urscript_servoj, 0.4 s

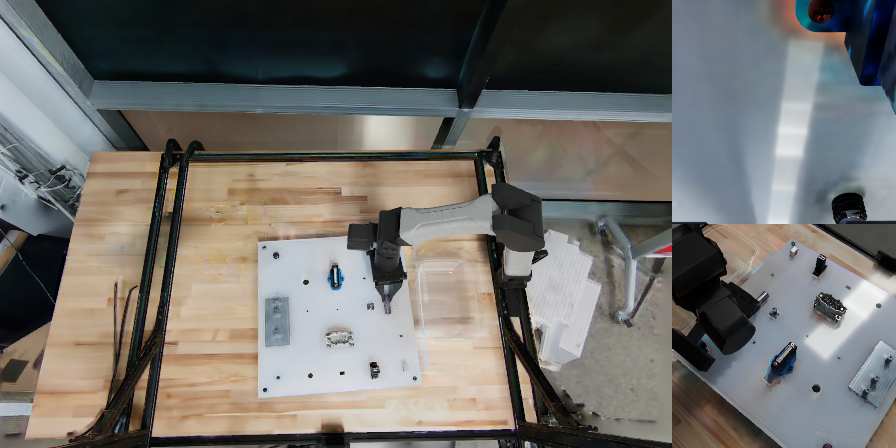R joints -7 110 72 -57 -20 78, 325 58 46, -3 34 -94, -100 -7 0, 13. Camera 471 268 1065, -2 -37 -93, -100 1 2
servoj([-0.1245, 1.9140, 1.2653, -0.9948, -0.3425, 1.3653])
rq_move(209)

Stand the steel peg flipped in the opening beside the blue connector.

servoj([-0.0705, 1.8496, 1.3501, -1.1045, -0.2205, 1.4089])
rq_move(255)
